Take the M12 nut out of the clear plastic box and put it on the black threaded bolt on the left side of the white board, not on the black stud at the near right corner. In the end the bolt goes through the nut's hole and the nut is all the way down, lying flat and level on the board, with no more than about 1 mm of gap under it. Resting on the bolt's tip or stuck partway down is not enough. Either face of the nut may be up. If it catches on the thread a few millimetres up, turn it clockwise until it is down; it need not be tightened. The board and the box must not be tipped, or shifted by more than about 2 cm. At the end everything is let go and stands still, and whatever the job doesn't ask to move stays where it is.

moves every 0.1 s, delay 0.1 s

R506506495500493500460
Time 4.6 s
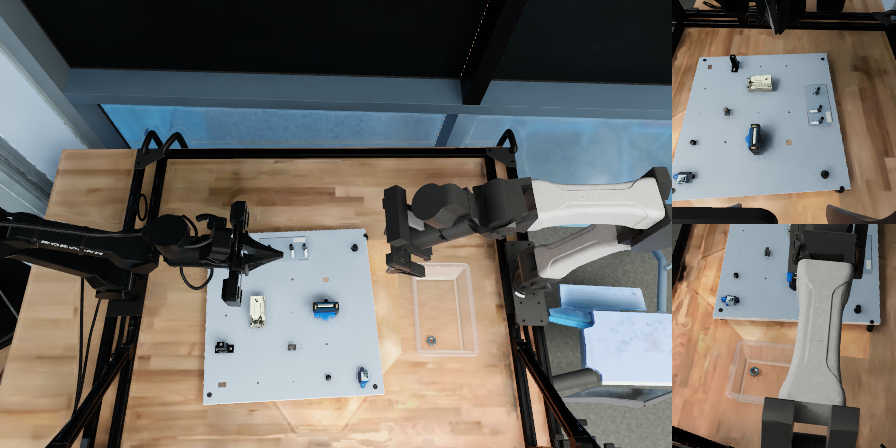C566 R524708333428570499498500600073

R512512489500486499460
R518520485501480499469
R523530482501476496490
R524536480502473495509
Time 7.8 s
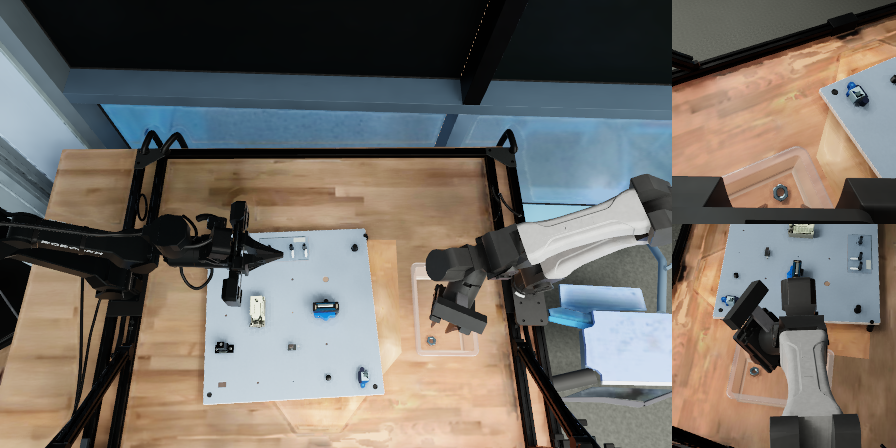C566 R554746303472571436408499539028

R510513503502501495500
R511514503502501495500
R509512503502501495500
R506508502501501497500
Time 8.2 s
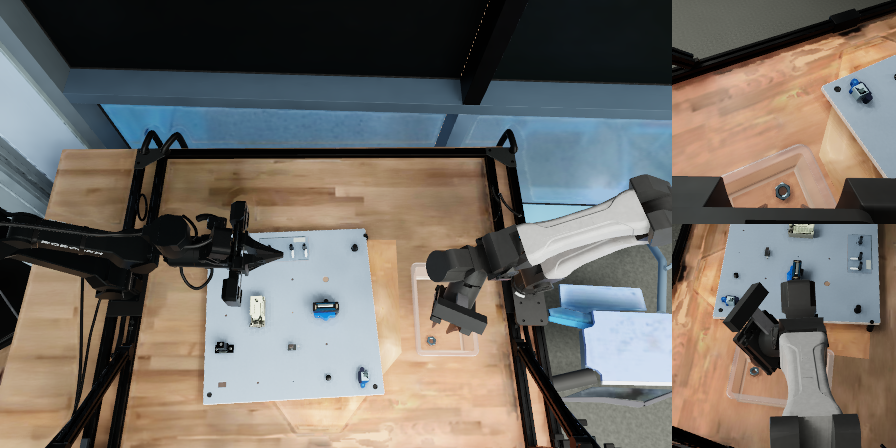C566 R556748304473572436408500539028

R503504501
R502503501
hold
hold
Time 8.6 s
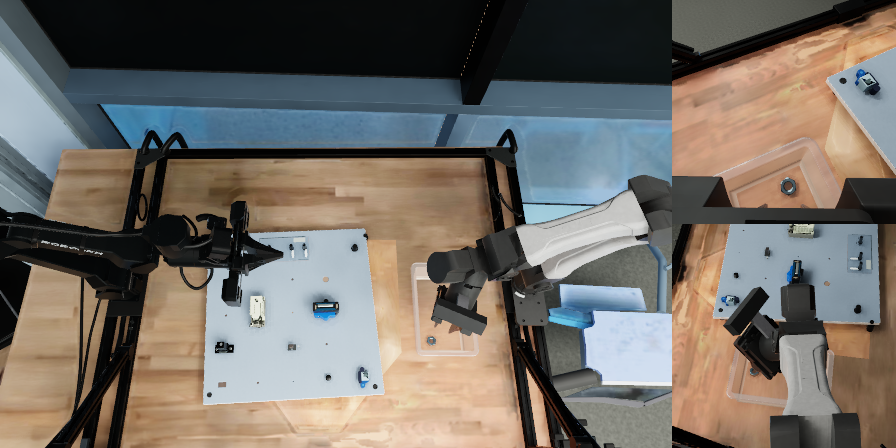C566 R557749304474573437408502540028

hold
R498511498
R497522496499498500500
R497529495
R495528494499497500500
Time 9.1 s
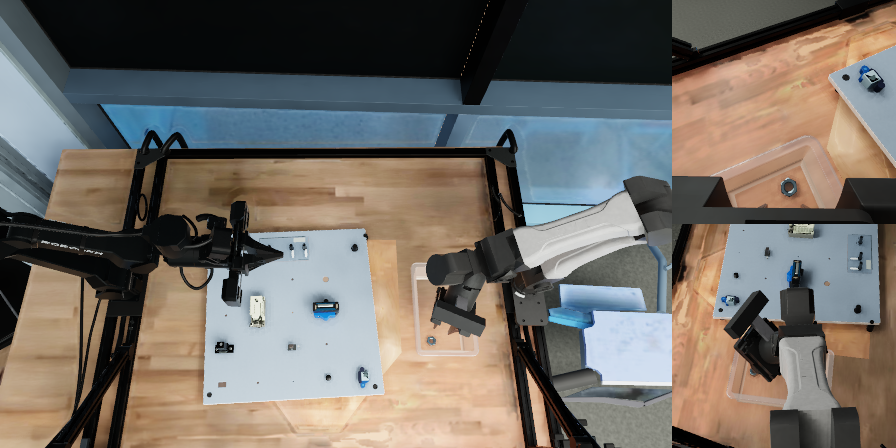C566 R557752304474573437408502539028

R492520493498497503500
R489510493498498505500
R489507493498498505500
R491507494498498504500
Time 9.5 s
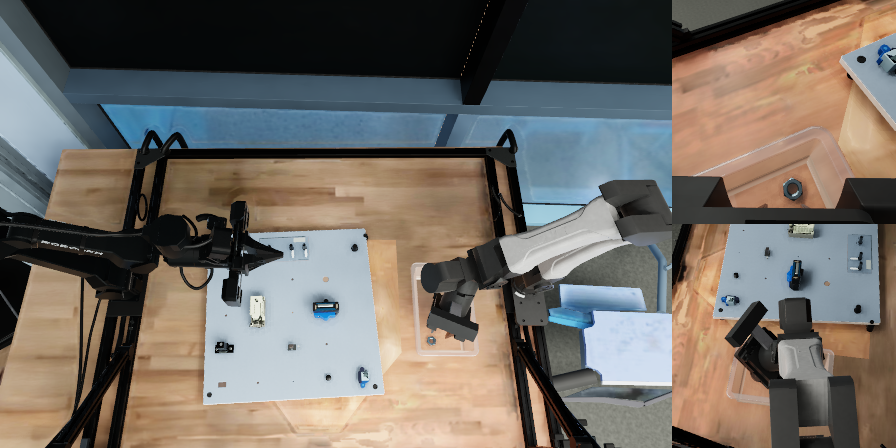C566 R557761303477574436408504538028

R493509495
R496510496
R496509495
R496507495
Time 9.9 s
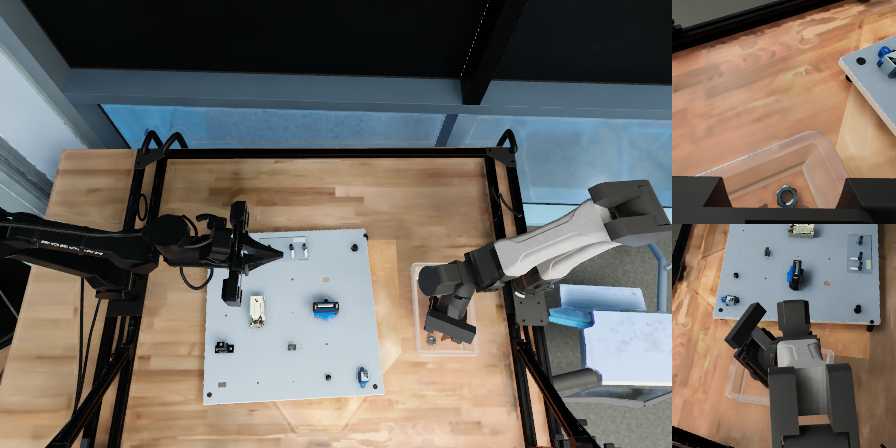C566 R556763302476573436407502537028

R496507495
R496507496
R498505497
R499503498
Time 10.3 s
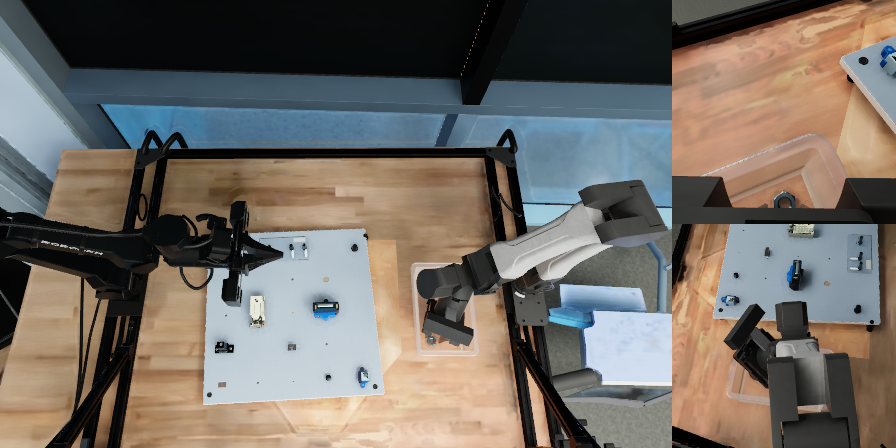C566 R555765301476572435407501537028

R499502499
R499501499
R500502499
hold
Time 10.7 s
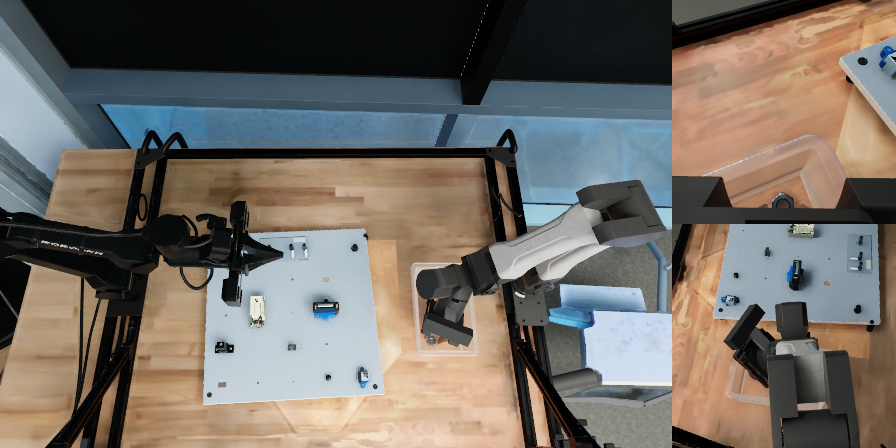C566 R554766301475572435407501537028

hold
hold
hold
hold
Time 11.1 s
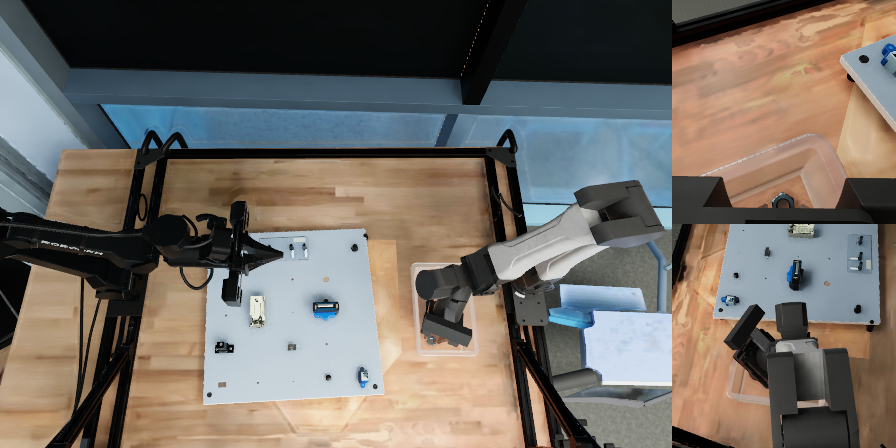C566 R554766301476572435407501537028

R500499498
R500499497
R499499497499500500472
R499499497499500500472
R499499498499500500484
R499499499500500500485
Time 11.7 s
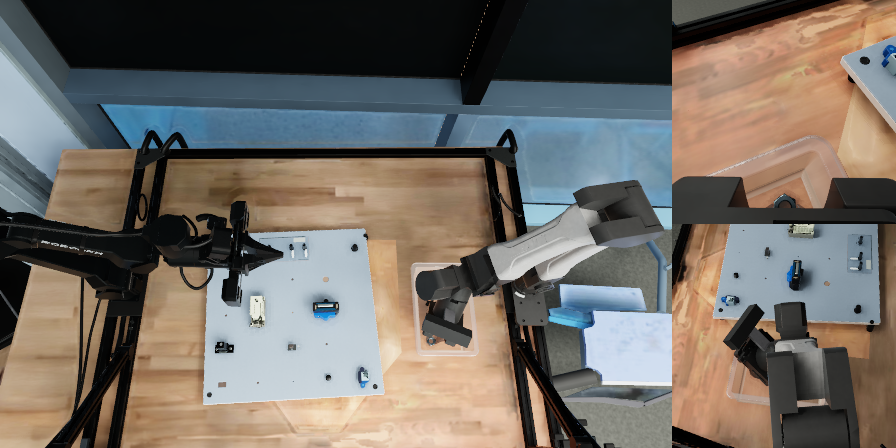C566 R554766301476572435407502537016

R500499499500500500485
R500499499500500500485
R502489502
R504479505
R505467507
R504458508
R501447507
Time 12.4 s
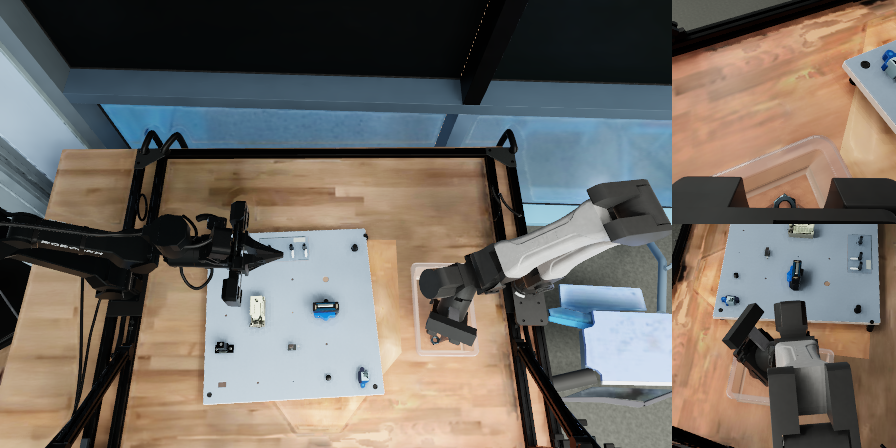C566 R556761301476572435407502537016

R502441506
R493448501500502498490
R482457497500507497490
R474477494501511495490
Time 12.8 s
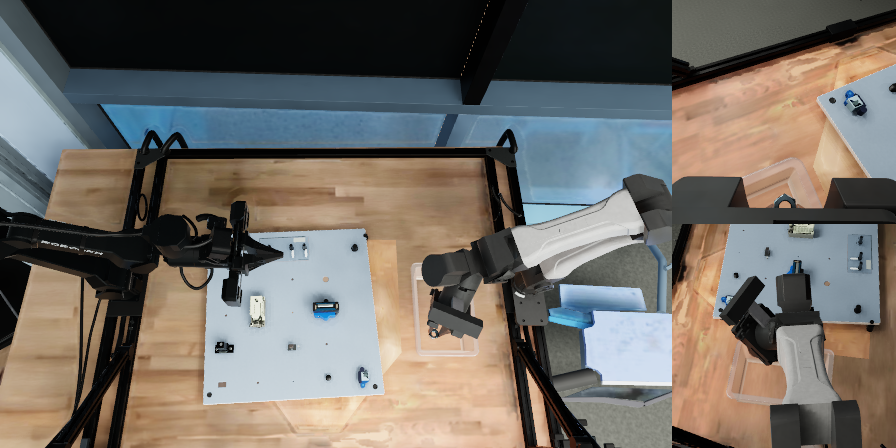C566 R551744301471570434408498538016

R468491492501515494490
R463498492502517495490
R454496492502518500490
R445490491501519504490
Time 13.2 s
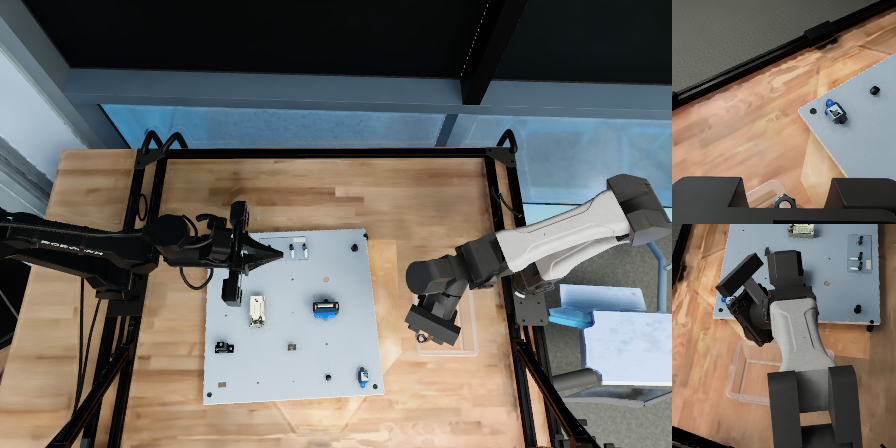C566 R543743298471573438413506548016

R440488489501519506490
R440488489500519506490
R441489489500519506490
R442489490501519506490
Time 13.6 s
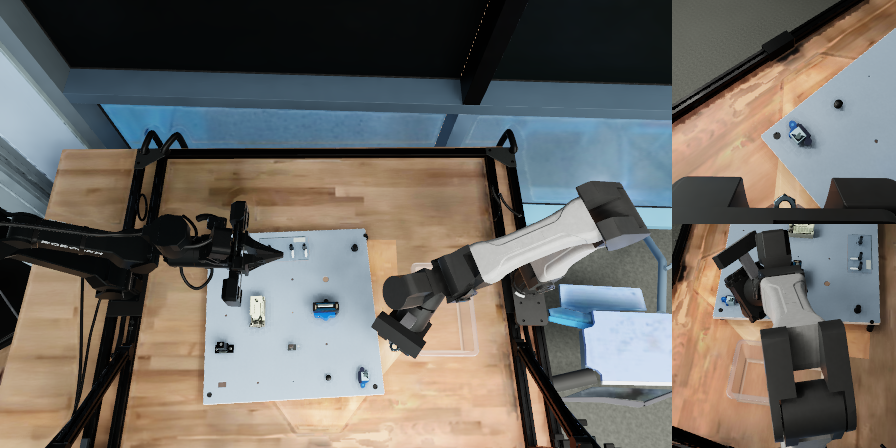C566 R529744294462574444421506561016

R443490489501519505490
R443490489501519505490
R445491490500519505490
R450498490500519504490
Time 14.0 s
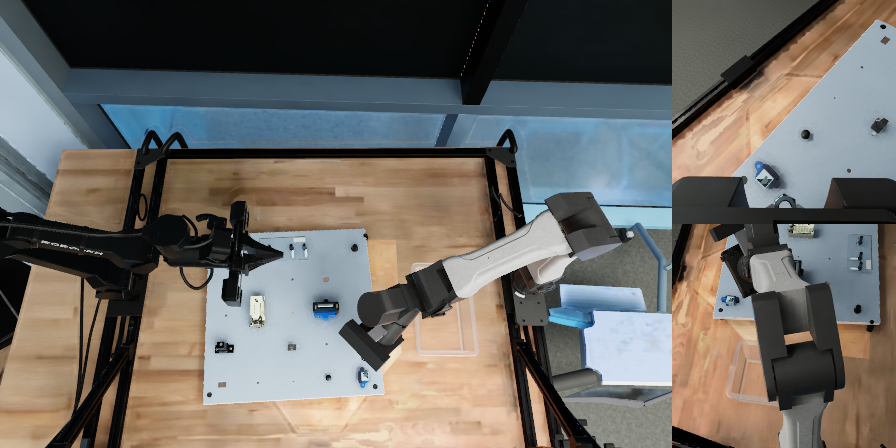C566 R514744289453574451431504573016

R457502491501517504490
R468502494501513504490
R475504495501509504490
R479503495500507504490
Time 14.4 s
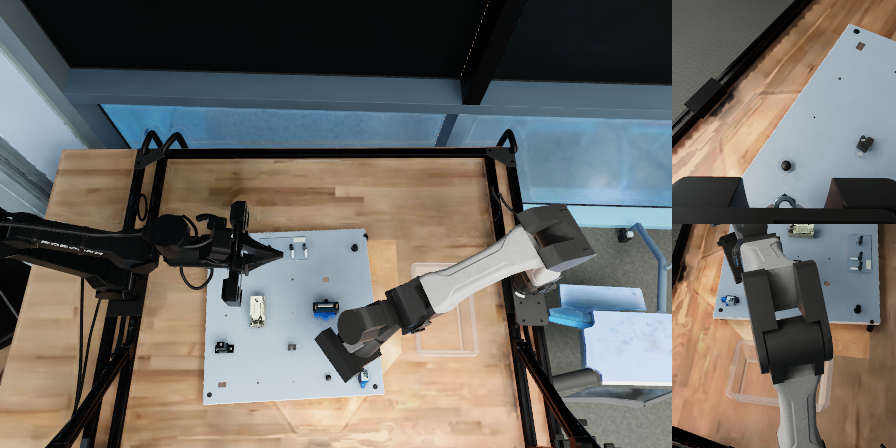C566 R504748286447574458441504581016

R478503494500505504490
R481500495500503504490
R483498496500502505490
R485497497500502505490
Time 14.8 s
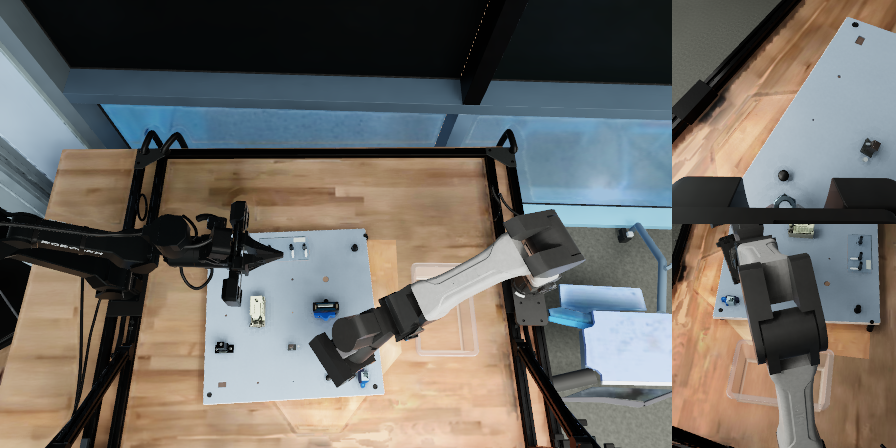C566 R502752284447574460444504582016

R486498496500502505490
R487501496501502504490
R489503496501502503490
R489504497501502503490
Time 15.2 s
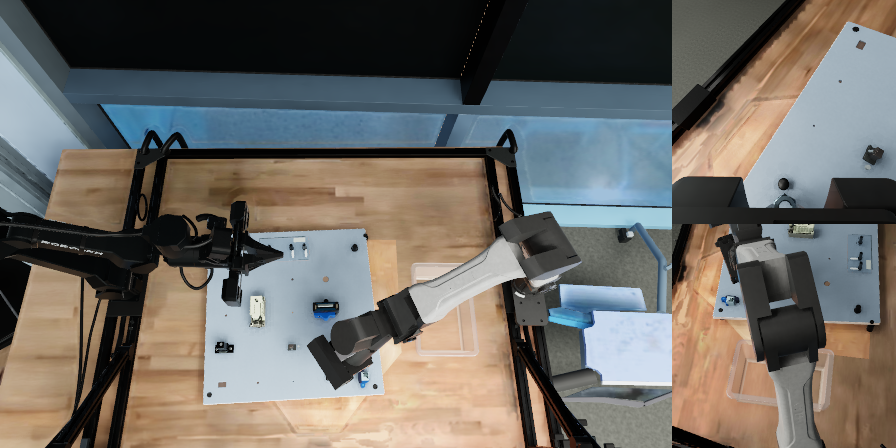C566 R501753283445573460443503582016

R489501499501502503490
R489497500501502503490
R490496501501502503490
R490495501501502503490
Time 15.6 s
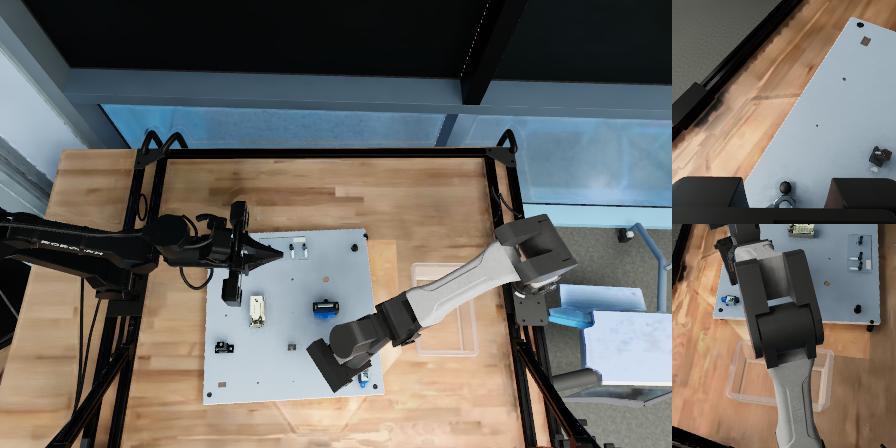C566 R500755282445573460443503582016

R491495501501502503490
R491495501501502503490
R492495500500502503490
R493495500
R496497500
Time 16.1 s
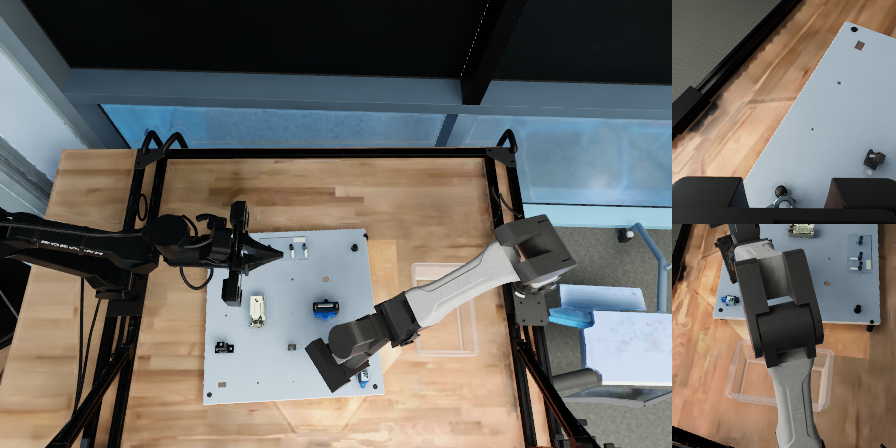C566 R499755283443573461445501583016

R498499500
hold
hold
hold
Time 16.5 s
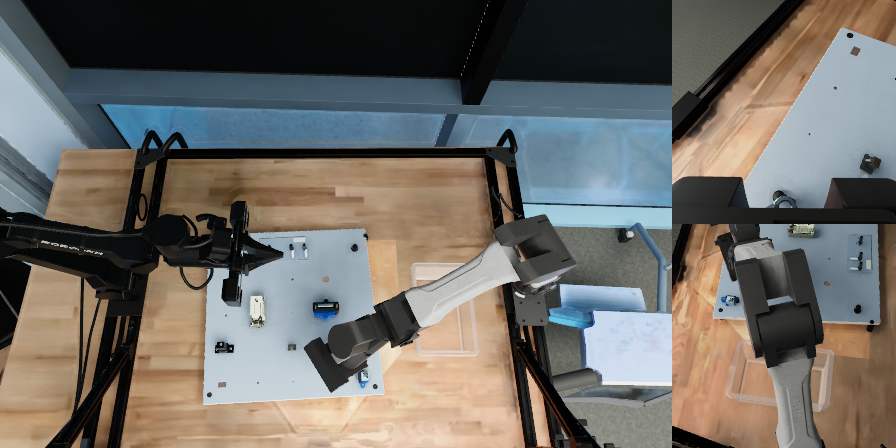C566 R498754283442572461445501584016

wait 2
R500501498
R500501497
R500501496
R500501494
R499501494
R499501494
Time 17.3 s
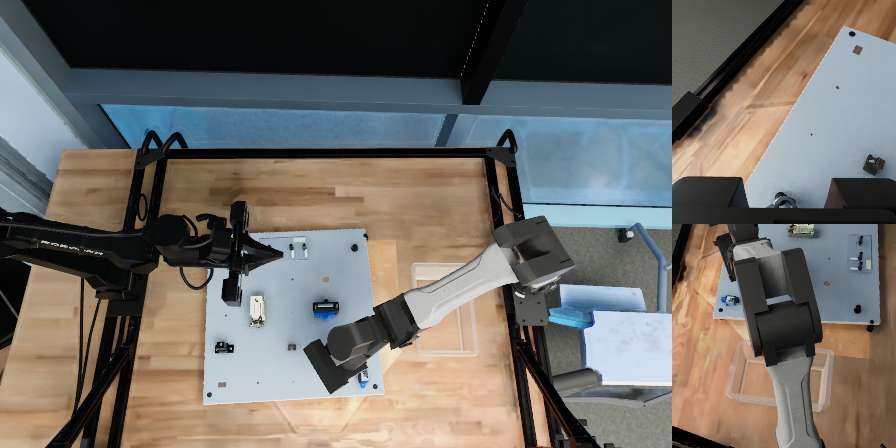C566 R498755282443572461445501584016

R499501496
R499500498
hold
hold
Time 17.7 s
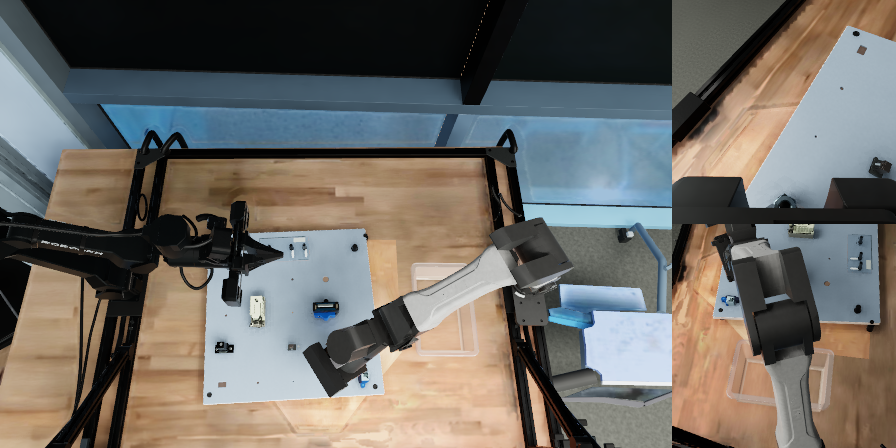C566 R497755281443572461445501584016

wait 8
R500501500
R501502500501500499490
R501503500
R501504500
R503505501
R503506502
R503506502501500498490
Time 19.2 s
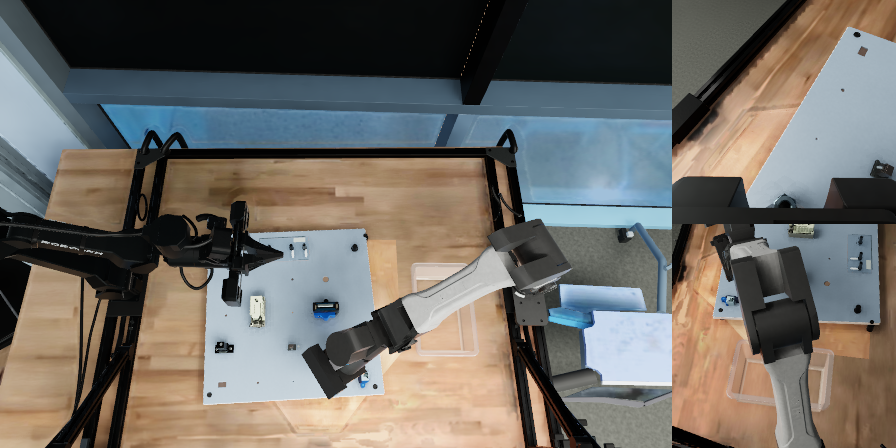C566 R497756280443572462445501584016

R503507502
R503509502
R503508501501500497490
R502508501
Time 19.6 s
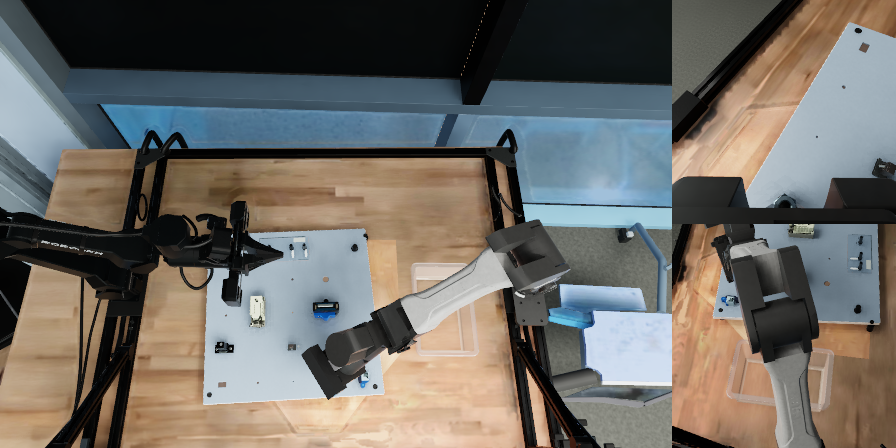C566 R497757280443573462445501584016

R502507501
R502505501
R502502501
R502502501
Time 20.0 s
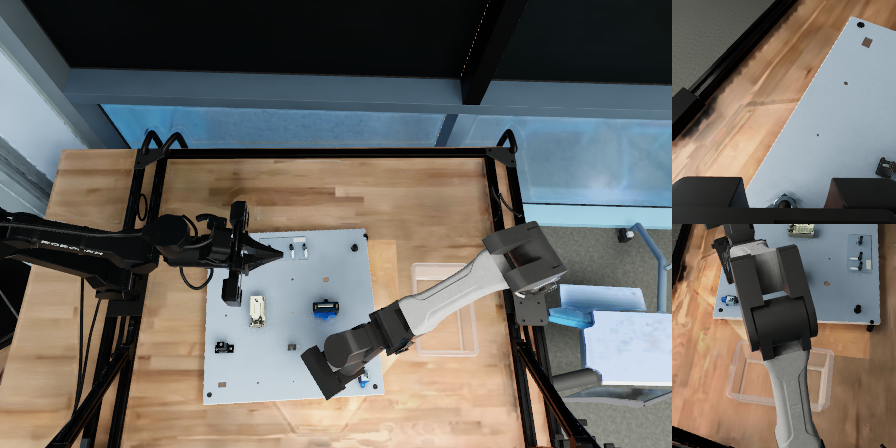C566 R497758280444574462445501584016

R502502501
R503502501
R502502501
R503502501
R502502501
R502502501
R502502501
R502502501
R502502501
R502502501
R501500501501500499529
R500499500501500499529
R500497500501500499527
R500495500500500499506
R502484501
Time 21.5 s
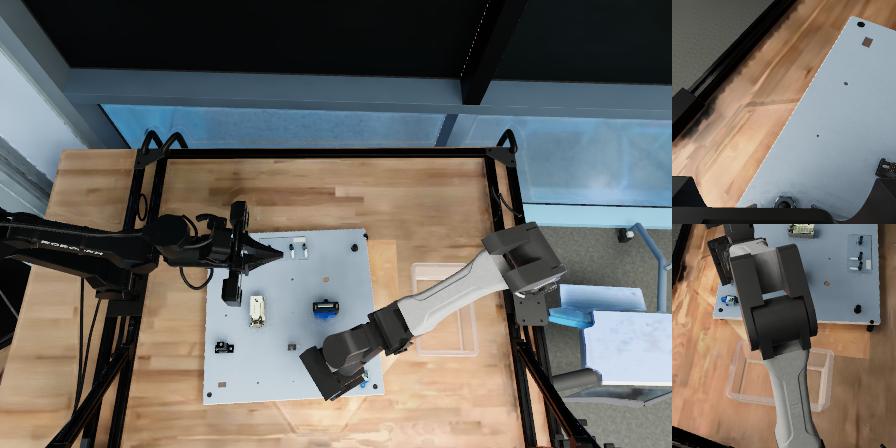C566 R497758280444574463445501584046

R503474501
R508460505
R512446508
R515439510
